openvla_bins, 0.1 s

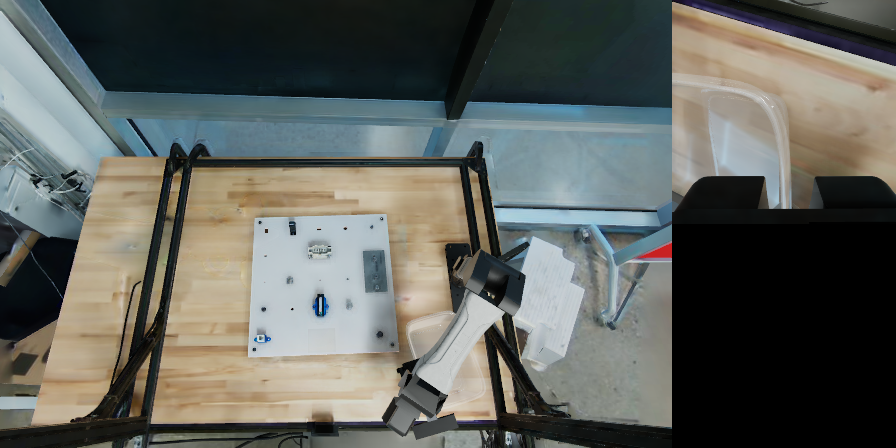R 199 339 966, 27 31 91, -92 36 15, 5. Camera 1072, 1 -40 -92

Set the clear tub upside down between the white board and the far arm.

124 125 118 127 124 129 0
